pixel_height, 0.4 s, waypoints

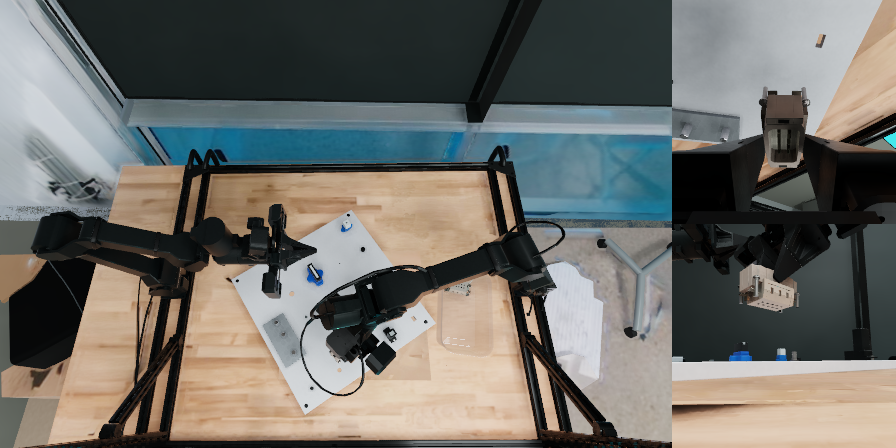R 7 905 127, -32 90 -31, 69 0 -72, 27. Camera 1028, -1 90 43, 100 1 0

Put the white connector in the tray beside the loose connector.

R412318125502557497487
